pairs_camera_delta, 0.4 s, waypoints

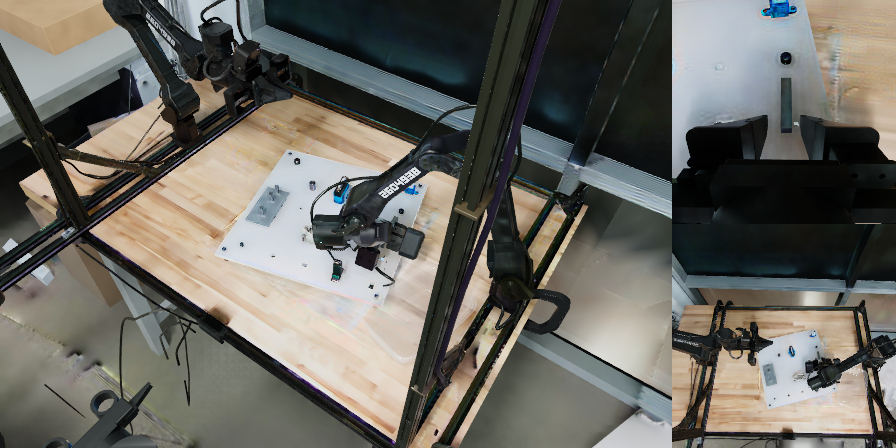R 115 14 1147, 32 0 95, 89 36 -30, 29. Camera 903, 0 -67 -74

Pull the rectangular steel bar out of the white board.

position x=+2 y=-4 z=-3 rotation rx=-11.6 ry=-3.7 rz=+5.4 grip=+1
